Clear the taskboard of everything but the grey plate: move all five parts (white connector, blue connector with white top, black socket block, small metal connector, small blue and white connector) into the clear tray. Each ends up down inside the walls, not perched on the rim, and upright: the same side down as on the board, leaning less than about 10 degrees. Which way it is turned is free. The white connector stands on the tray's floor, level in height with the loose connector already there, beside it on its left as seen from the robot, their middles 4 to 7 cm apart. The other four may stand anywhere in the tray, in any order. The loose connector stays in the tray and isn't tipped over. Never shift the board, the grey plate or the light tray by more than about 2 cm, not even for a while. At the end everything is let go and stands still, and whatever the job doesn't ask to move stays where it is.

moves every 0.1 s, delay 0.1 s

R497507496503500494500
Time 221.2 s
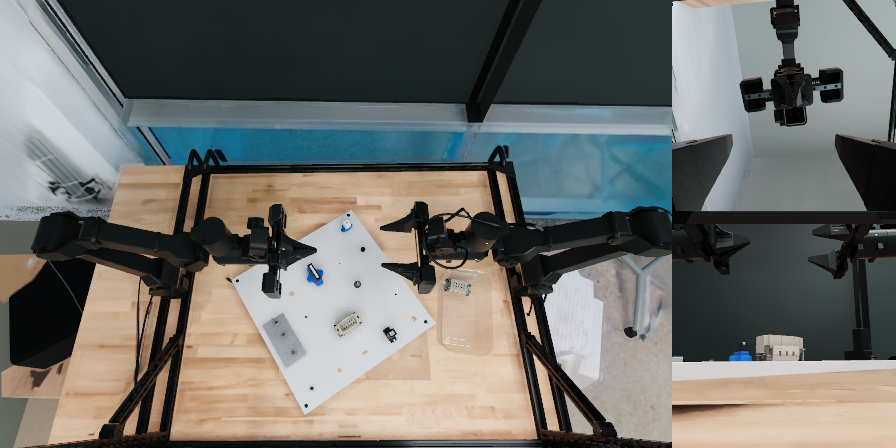C565 R520688322400503502498491400080

R494513492505499487500
R492519489507499483494
R493521489508498481494
R492522488508497481493
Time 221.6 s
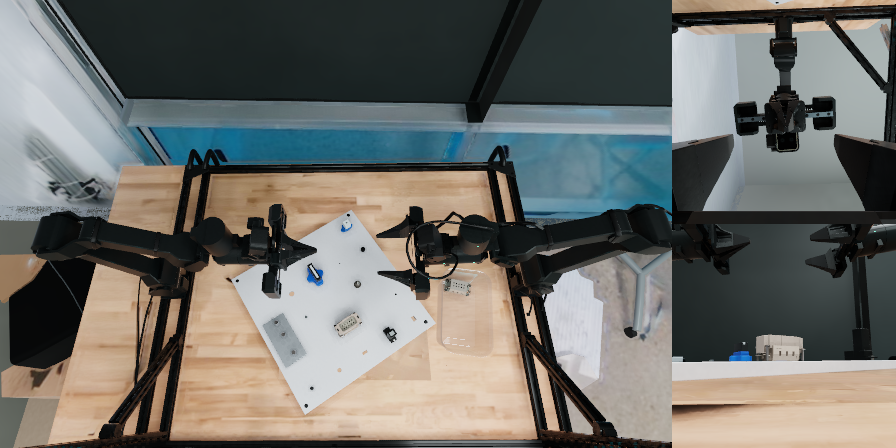C565 R518694318402520500499499400077

R492521489508497481500
R492522488507496481494
R492521487507496481495
R492520488507495481494
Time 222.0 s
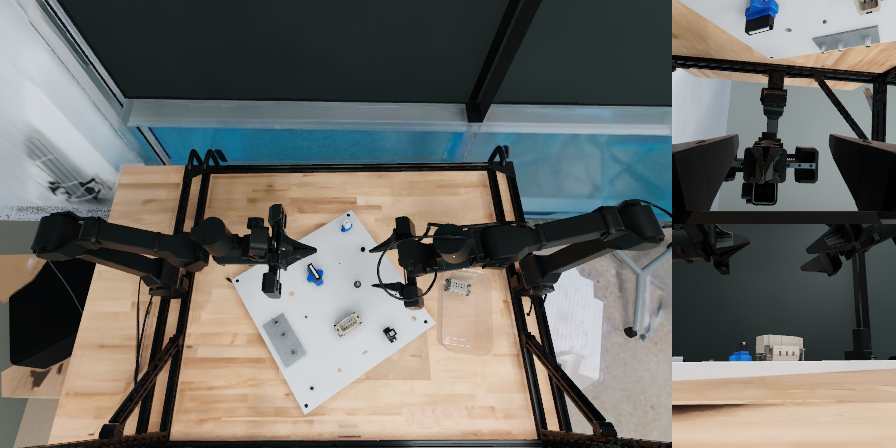C565 R515703313412548499507509401068

R493521487507494481500
R493521487506494482494
R493521487506494482500
R493522488506493481494
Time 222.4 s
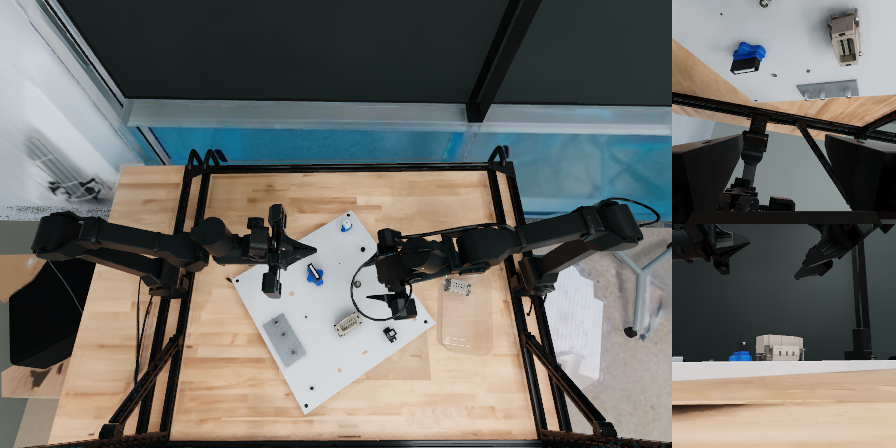C565 R512711308428569498518515403062

R493522487505492481500
R492523487504492481495
R493524485504491481500
R493524486504491482495
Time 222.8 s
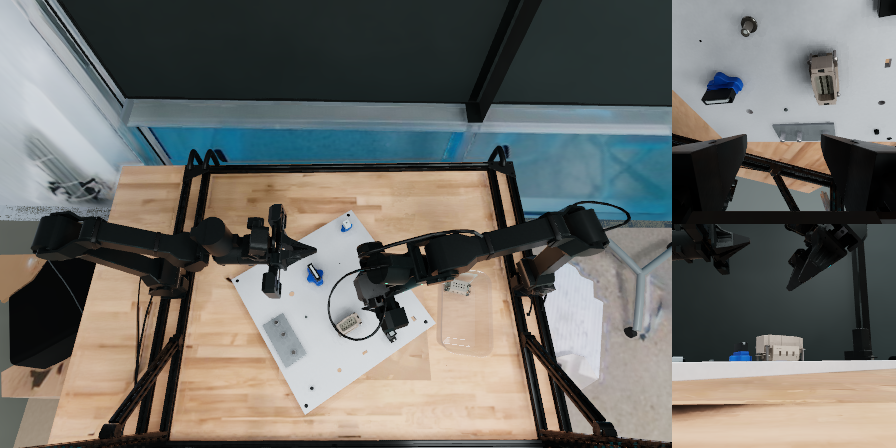C565 R509721303449586495533514406056

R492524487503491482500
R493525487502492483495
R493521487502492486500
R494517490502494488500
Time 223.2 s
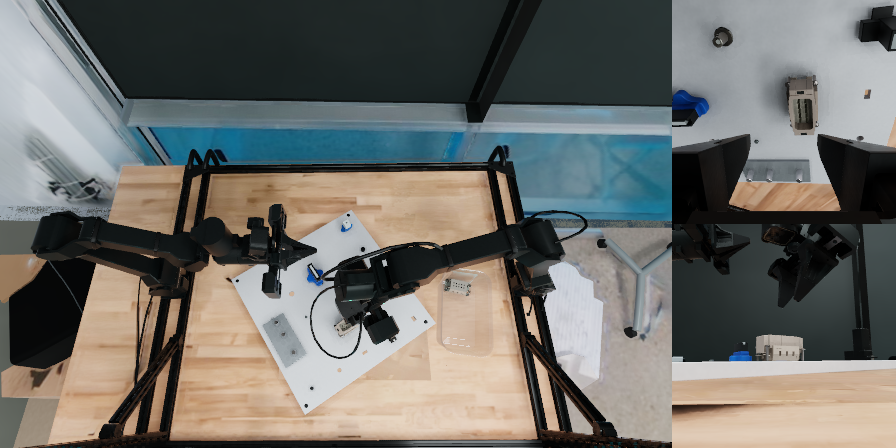C565 R506730298470595493546508411051

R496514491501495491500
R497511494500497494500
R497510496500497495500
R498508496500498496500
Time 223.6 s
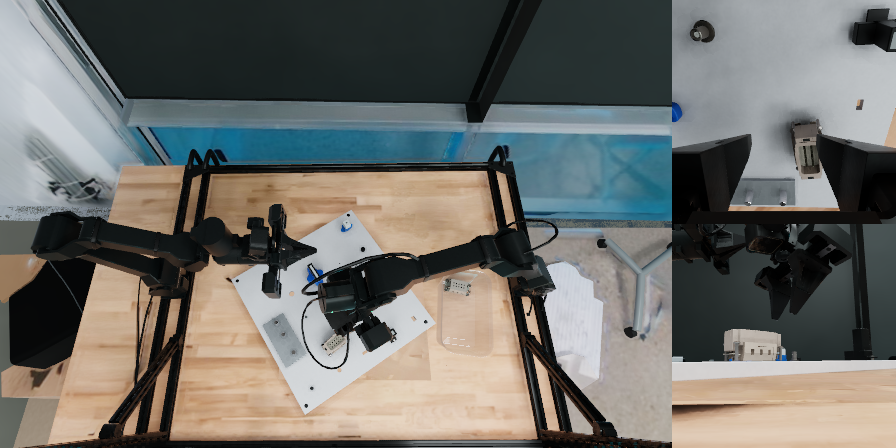C565 R505735295481598492551503414050

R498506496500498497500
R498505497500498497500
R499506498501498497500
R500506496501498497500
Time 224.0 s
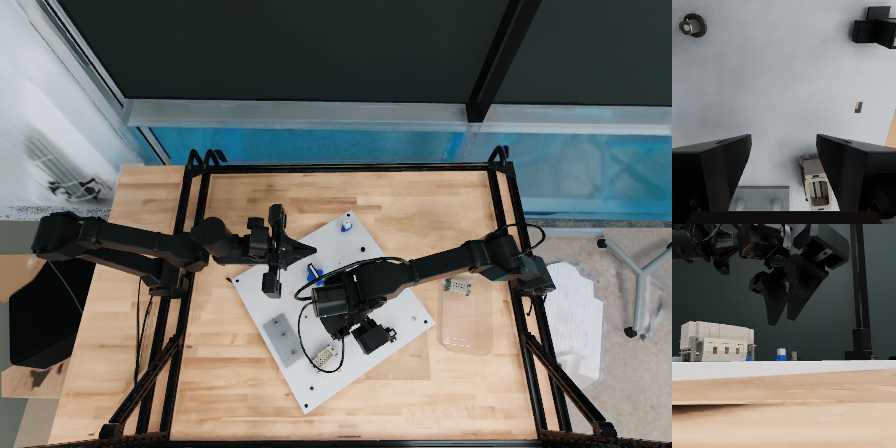C565 R504737294484598492553501415050

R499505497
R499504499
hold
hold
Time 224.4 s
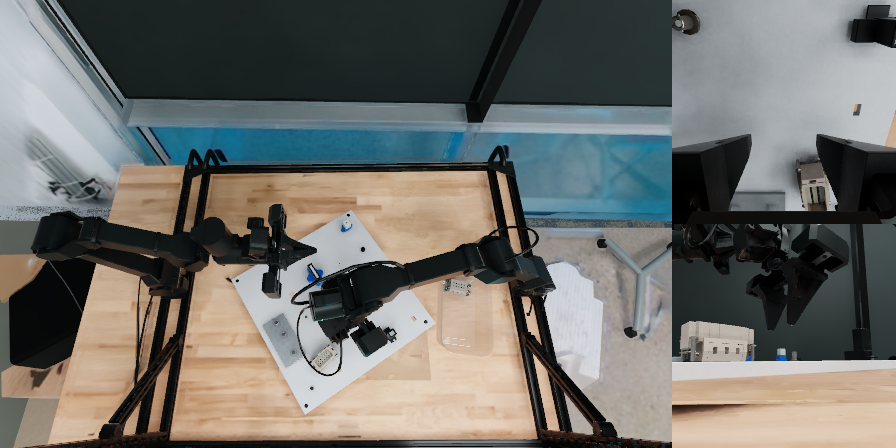C565 R504738293487599492554501416050

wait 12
R493499491497497503500
R487497481493494506500
R482495474491491509500
R481495473491491510500
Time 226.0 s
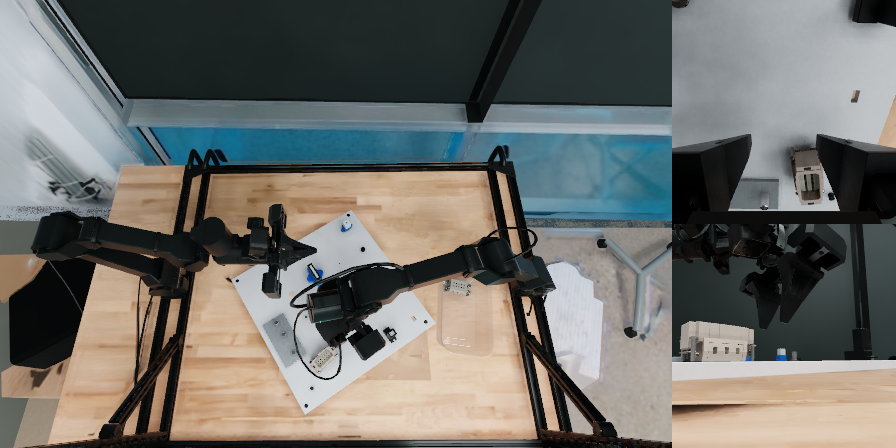C565 R501738288482597486558499419050

R488496483495495507500
R490498486496496506500
R488499485496495506500
R487498483495495506500
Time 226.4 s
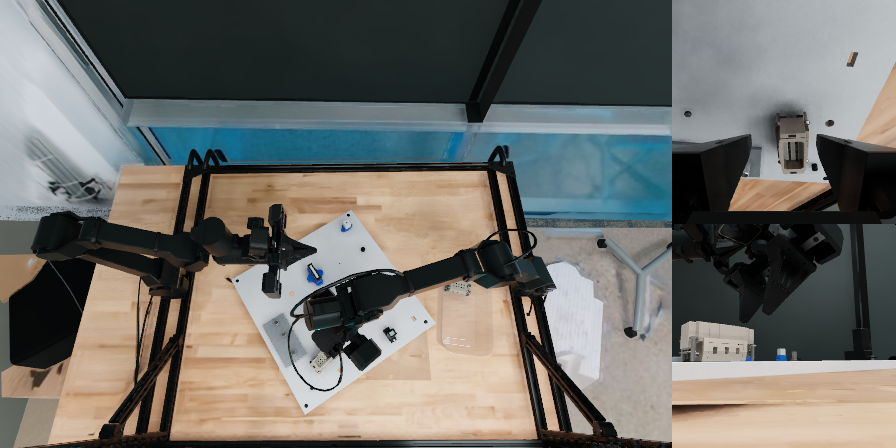C565 R494737280473593475565499424050

R493499489497497503500
R495500493498499502500
R494500493499499503500
R494502492499499502500
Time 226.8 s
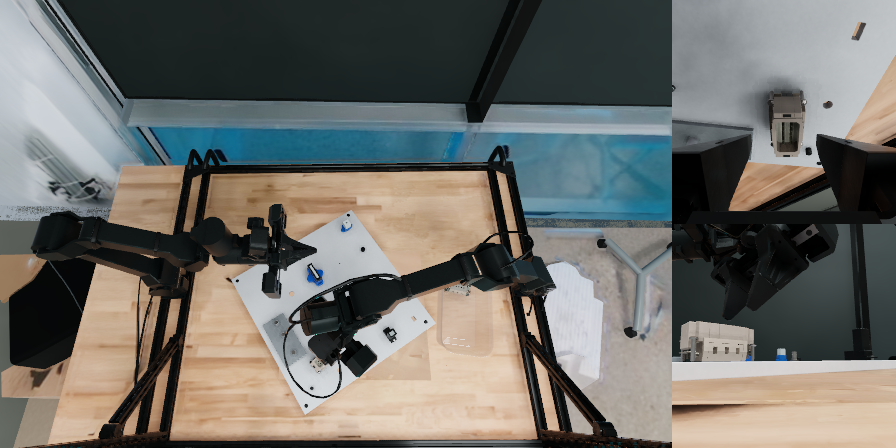C565 R492738277471591472568499426050

R495500493499498502500
R495499494
R495499494498499502500
R496500495
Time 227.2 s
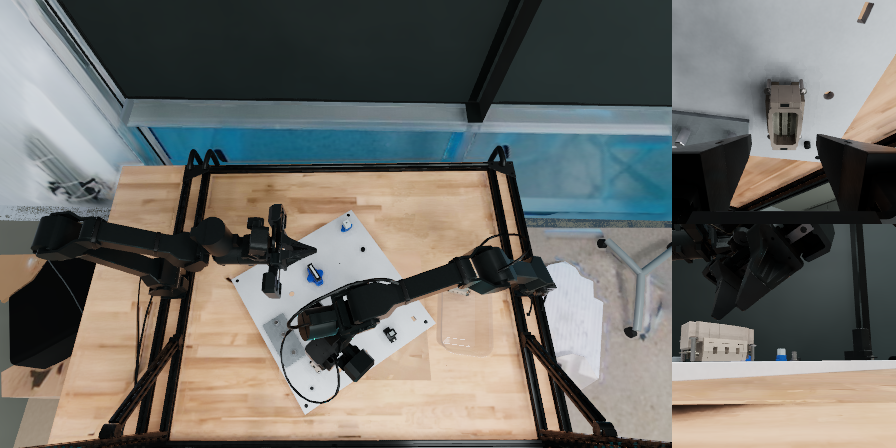C565 R490738274469590470569500428050

R496502495499499501500
R497501497
R499500498
R499498499
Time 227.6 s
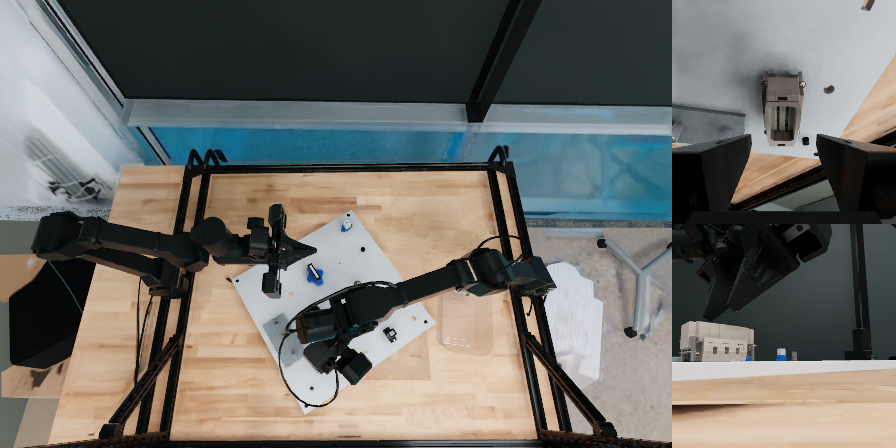C565 R489739272468590469570500428050

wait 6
R500504500
R499509501500500501500
R501512499
R501513500
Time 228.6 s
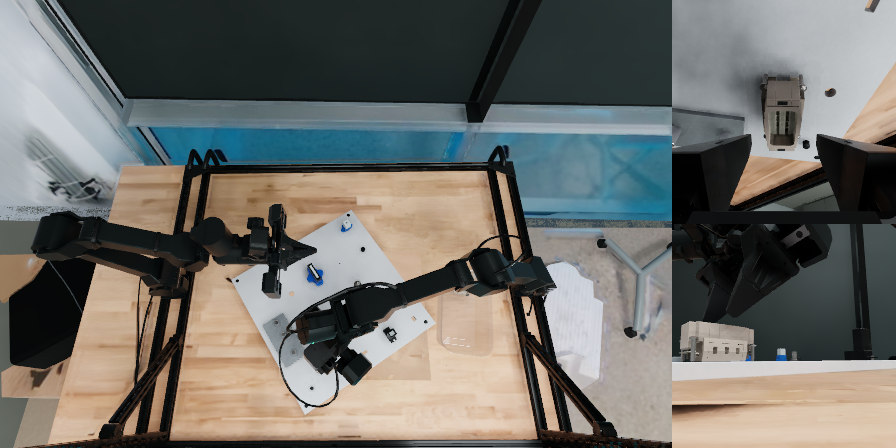C565 R489741272468589469570500428050

R501510499500499500487
R500508501500500500487
R500503499500500500469
R501502500500500499475
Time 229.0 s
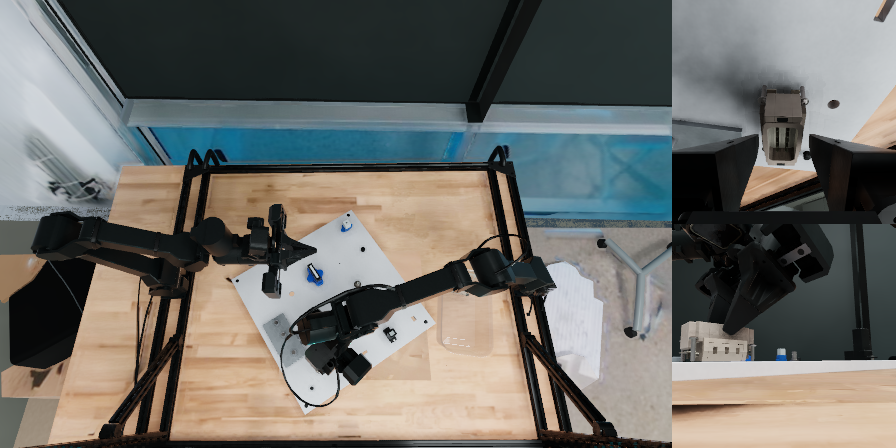C565 R489744272468589468570500429034

R501493500500500500485
R500486500500500500488
R506477502500500500488
R512470504500500500488
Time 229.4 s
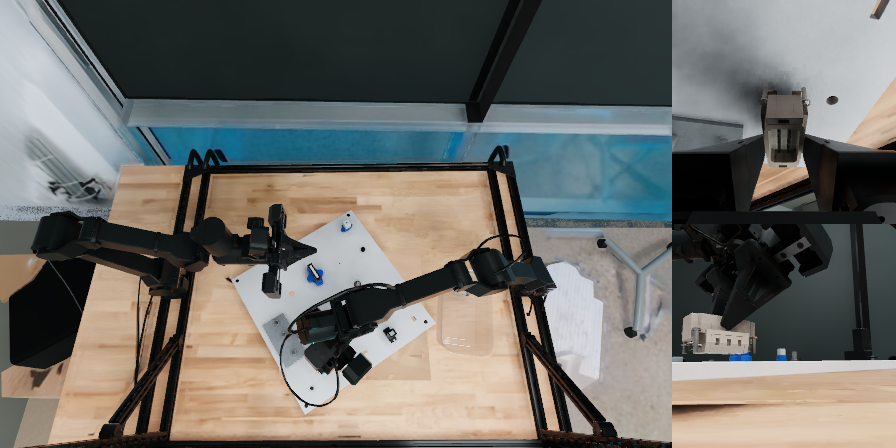C565 R489740273468589468570500429027

R524470509
R533473513
R523485508
R507495501
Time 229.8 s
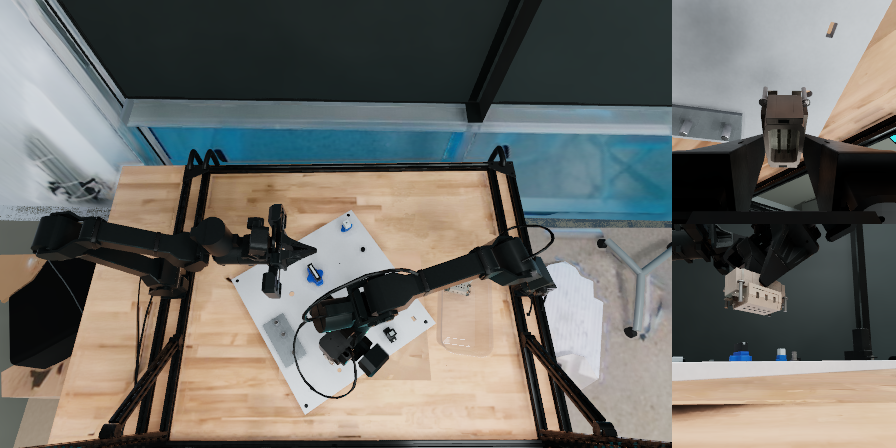C565 R498730276468589468570500428027

hold
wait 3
R514500505500504499490
R526500512500509499490
R533501514500511498490
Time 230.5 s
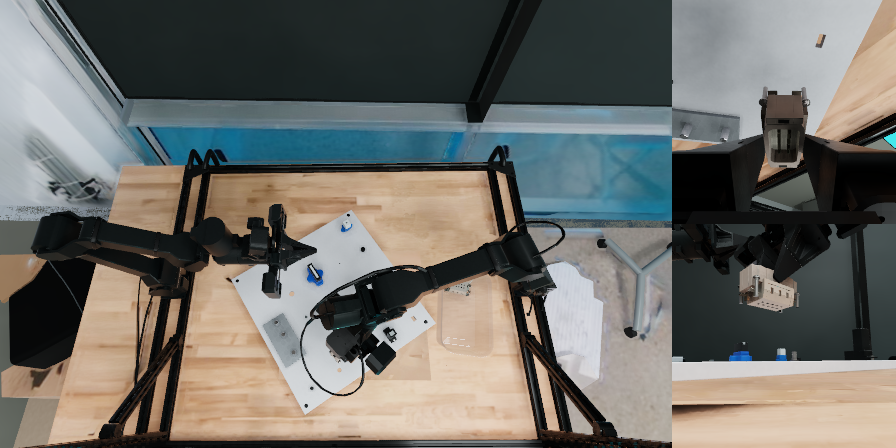C565 R504729278468590470566499425027

R532500514501511499490
R533499514501512499490
R534500514500512499490
R533501514500512499490
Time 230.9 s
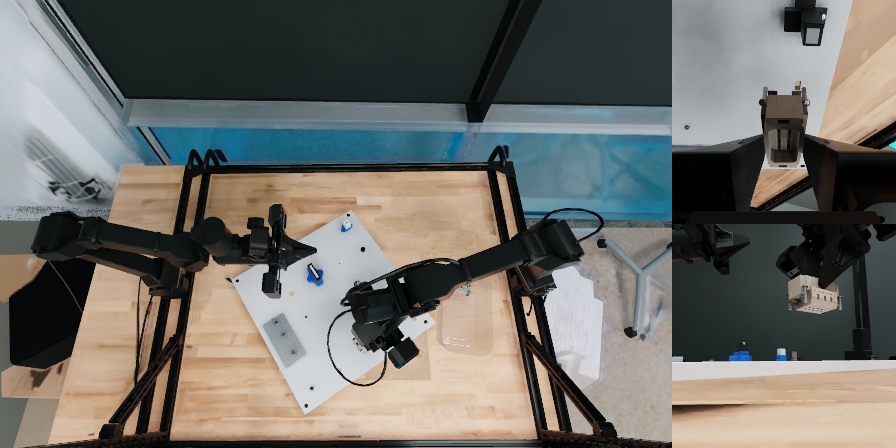C565 R517729284465591477553499415027

R533501514500513499490
R533501513500513500490
R533500513500513500490
R533501514500513500490
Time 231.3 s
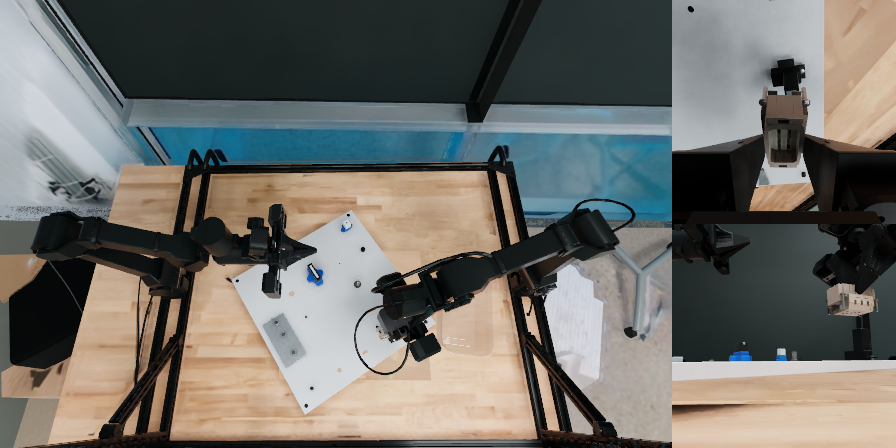C565 R529729289462591483540500408027

R532500514500513500490
R533500514500514500490
R532499514499514501490
R533501513499512501490
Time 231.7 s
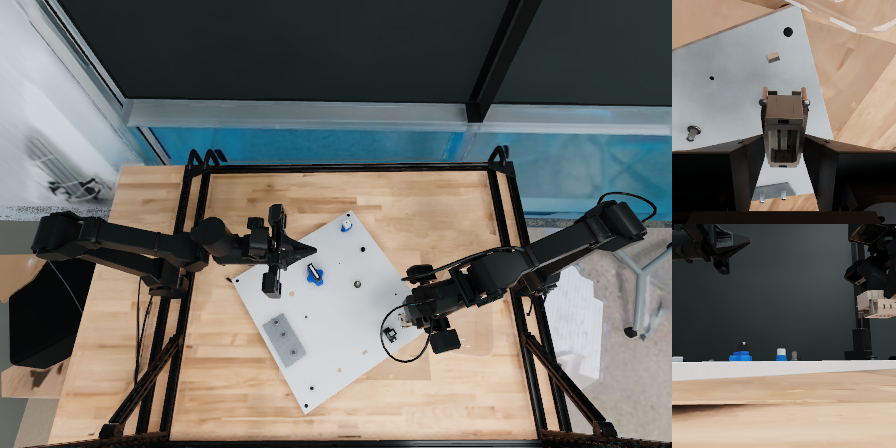C565 R542728294459591491522500402027

R533501514500512501490
R533501514500510501490
R533501514500509501490
R533501514499508502490
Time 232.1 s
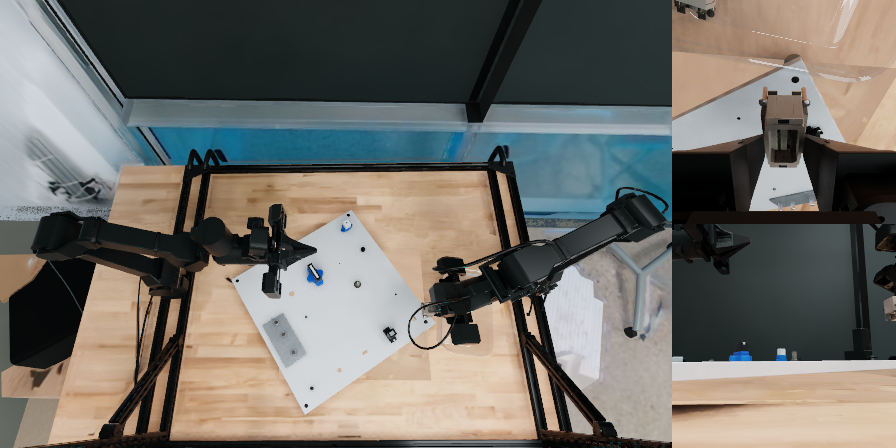C565 R555728300457590497507500400027

R534502514500507501490
R532506513500507501490
R531511513500506501490
R523522509500504501490
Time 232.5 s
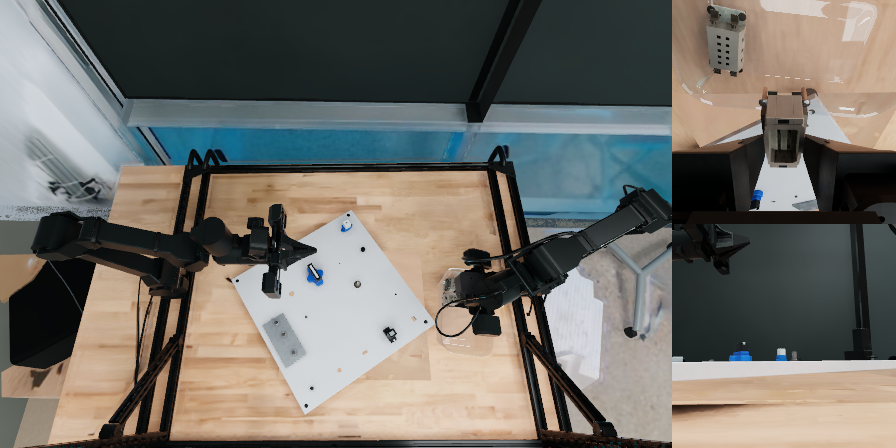C565 R570731306454589502496500400027

R513527506
R506519503499501500490
R502517500
R500518500
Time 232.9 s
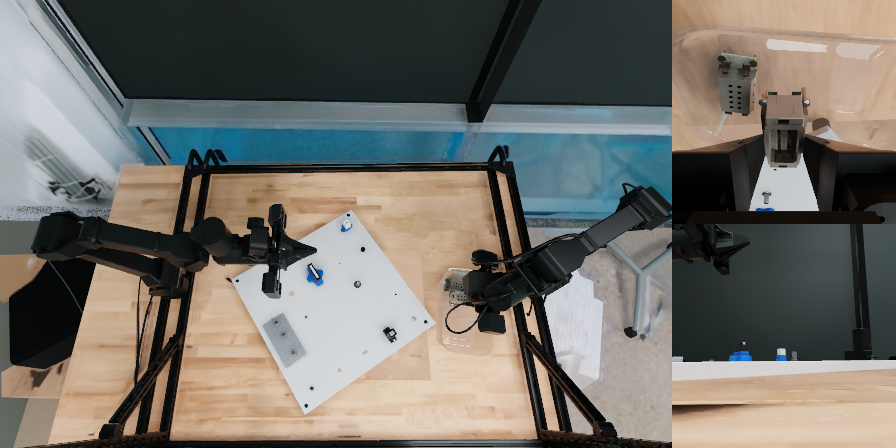C565 R574738307454589503494500400027

R500520500
R500514500
R501512500
R500509500
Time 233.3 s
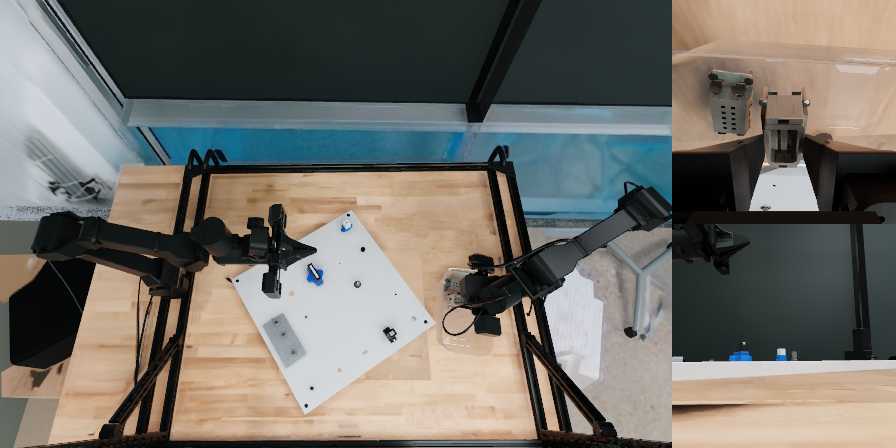C565 R574745307454589502494499400027

R500509500
R500508500
R500506500
R500506500
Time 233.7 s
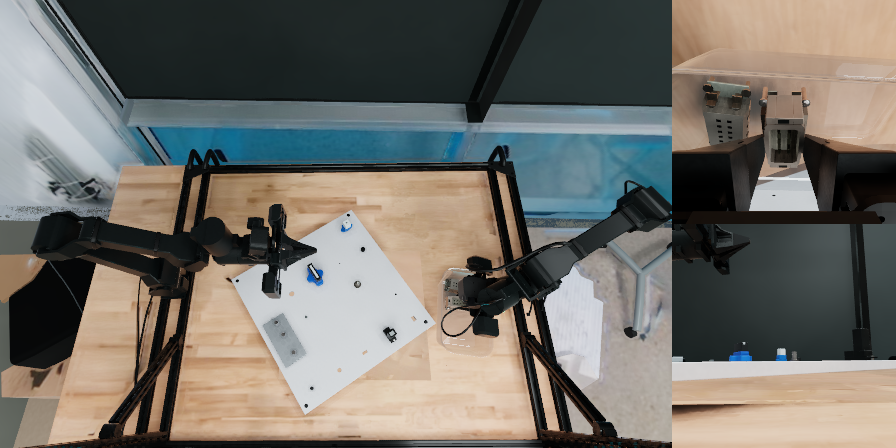C565 R574748307454589502494499400027

R500505500
R501505501
R500504500
R500503501
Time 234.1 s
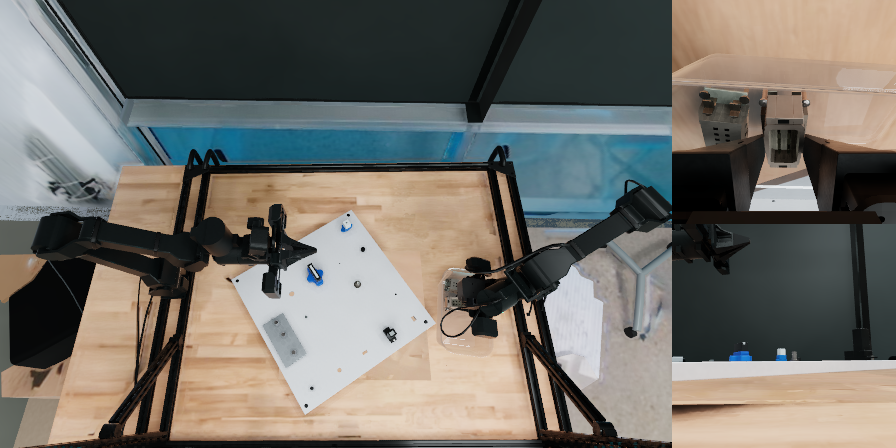C565 R574750307454589502494500400027

hold
hold
hold
hold
R500500500501500500514
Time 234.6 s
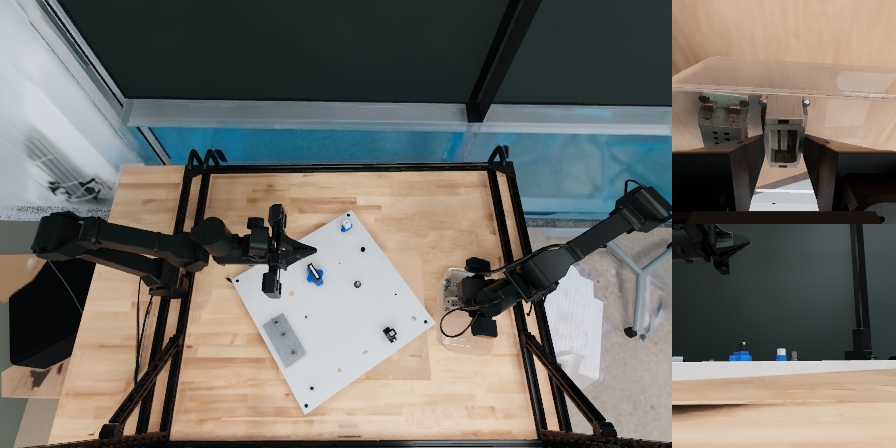C565 R574750307454589502494500400027

R499500499500500500507
R500499500
hold
R501494500
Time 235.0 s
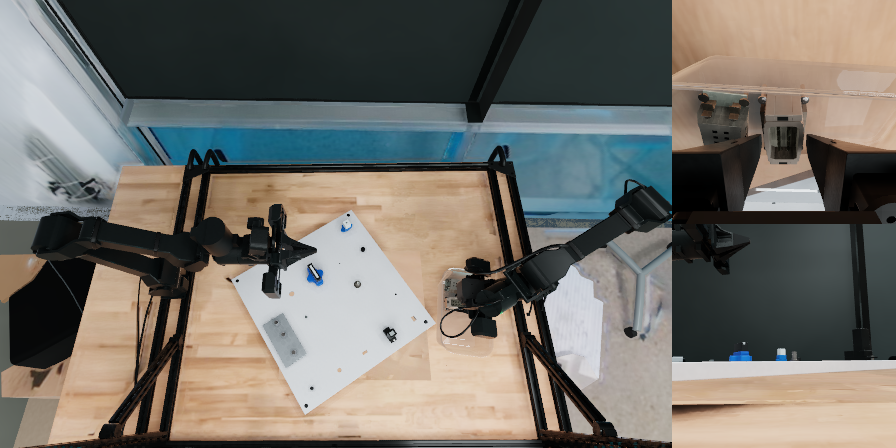C565 R574750307454589503494500400034

R500487500
R497475501
R495467501
R485468503501498499500
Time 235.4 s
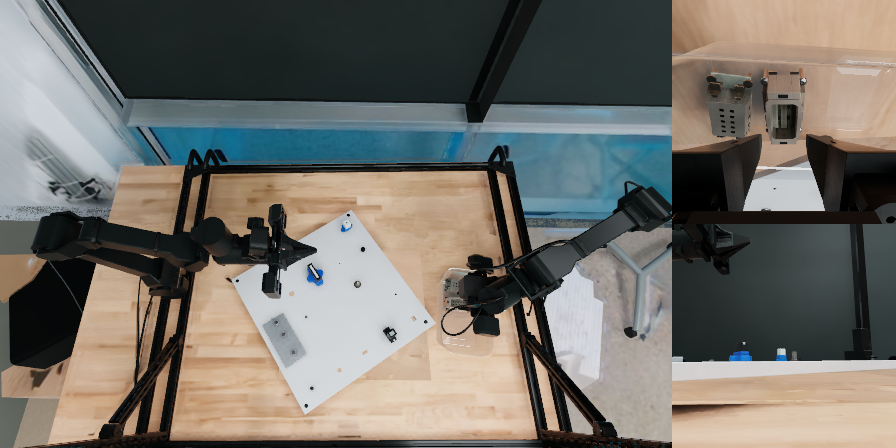C565 R573741308454589502494500400034

R478475505501496498500
R471484506502495498500
R469491506502495497500
R467496507502495497500
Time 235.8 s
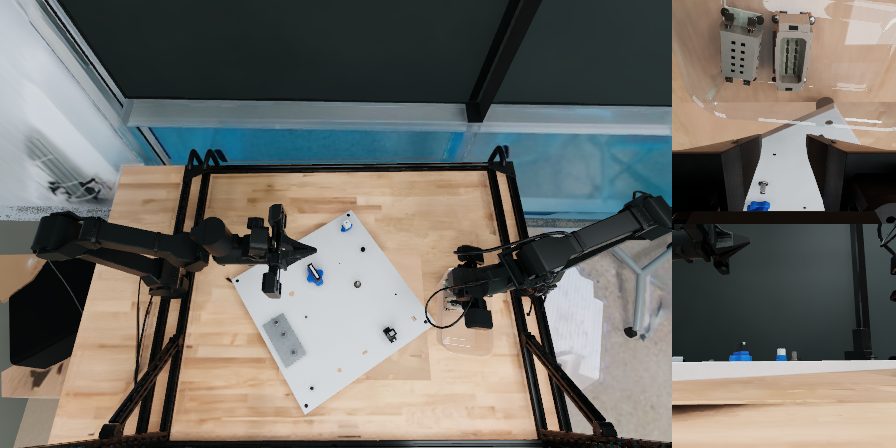C565 R564734309457590502499501400034

R467498506501495497500
R467500506501493496500
R467499507502491495500
R467499507502489494500
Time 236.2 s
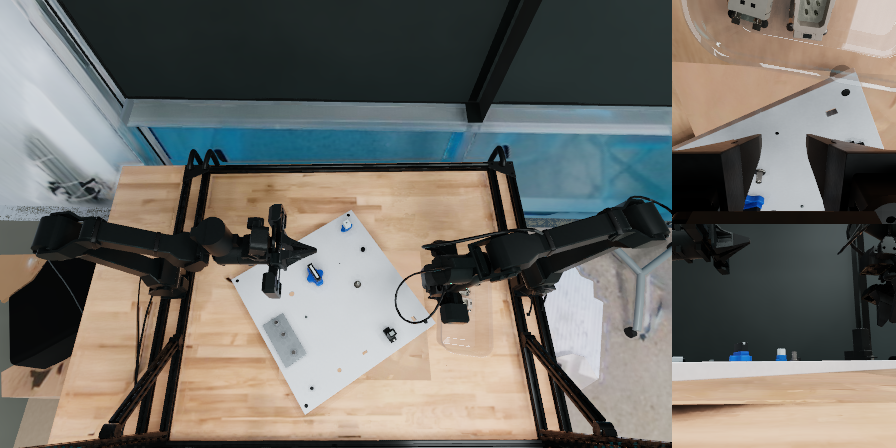C565 R551734312461592500507503400034

R467499505502487493500
R469500506502487493500
R471501506502487493500
R471502506502487493500
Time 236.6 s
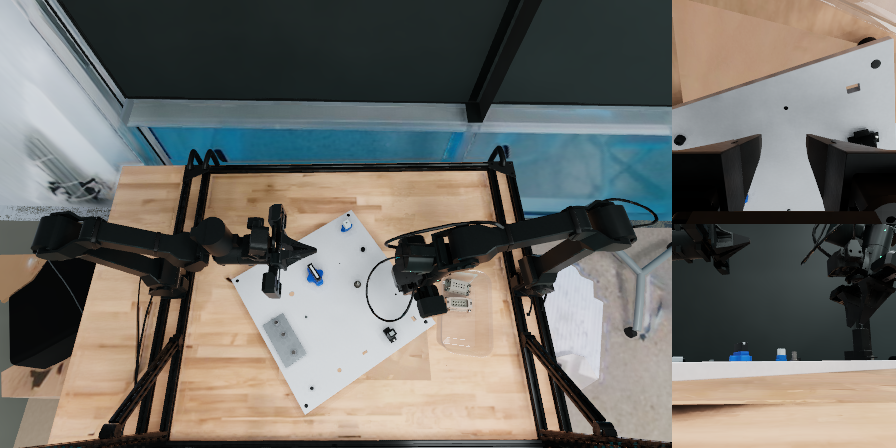C565 R538734314471596497524504403034

R469502506501487494500
R468504506501488495500
R468506506500490495500
R471508506500493496500
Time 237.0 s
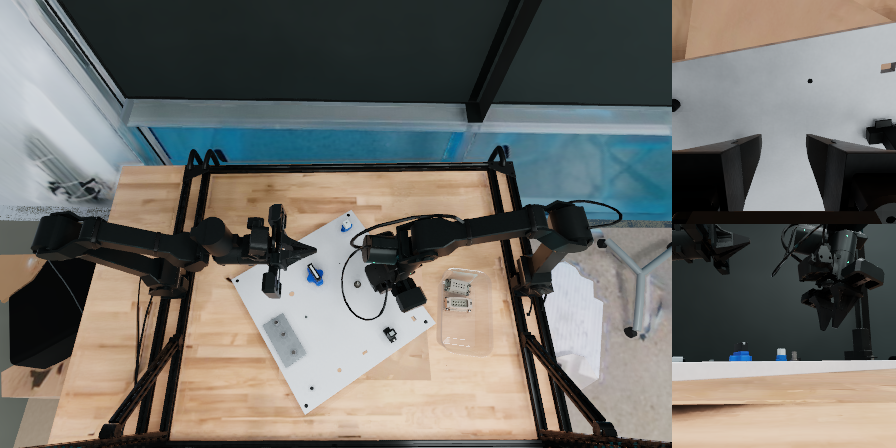C565 R526735317480598494540502409034

R476508505500494498500
R480507504500496499500
R489504502
R491503502500499499500
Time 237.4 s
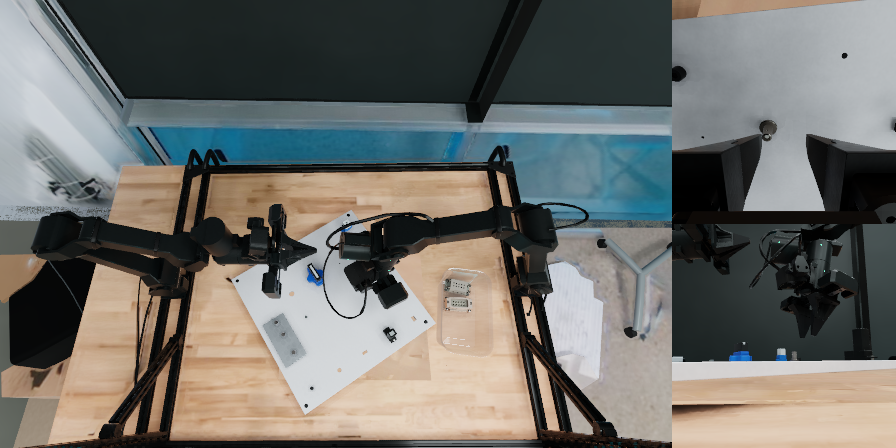C565 R517739319483598492547501412034

R491505501
R491505501
R493504501500499500500
R494503501
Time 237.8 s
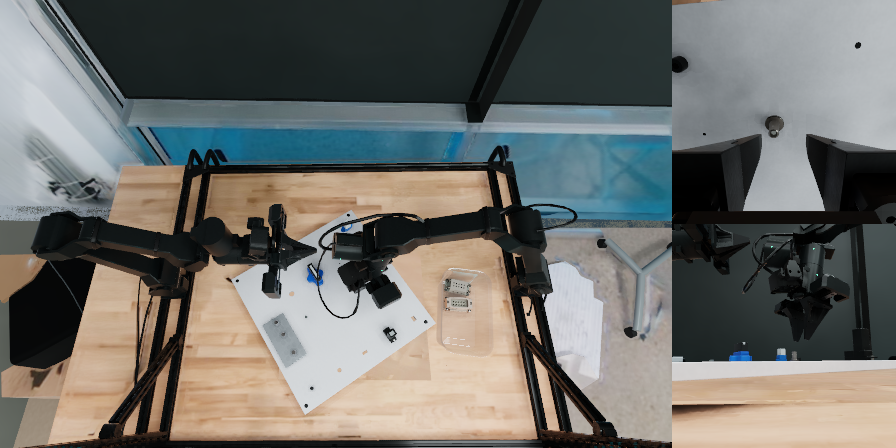C565 R514740319485598492547500412034

R494502501
R494502501
R493502502500499500500
R495503501
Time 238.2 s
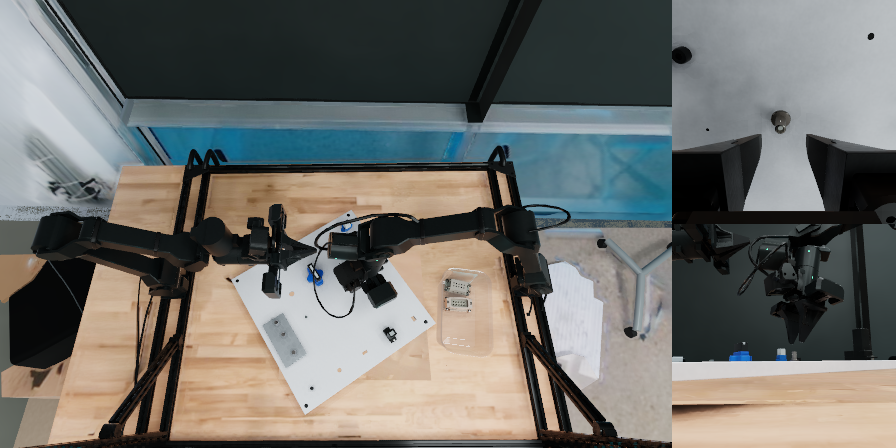C565 R511741320484598492548500412034

R498502501
hold
hold
hold
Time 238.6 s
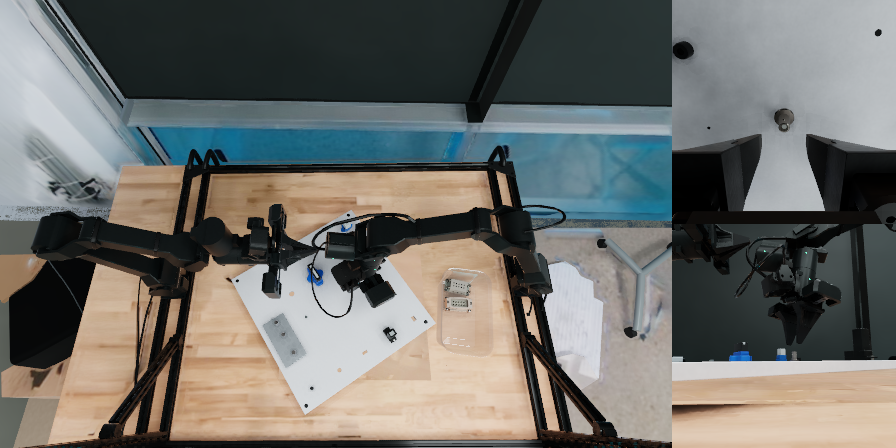C565 R510742320485598491549500413034

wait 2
R500505499
R500510500
R500513500
R501513500
R500510500500500500491
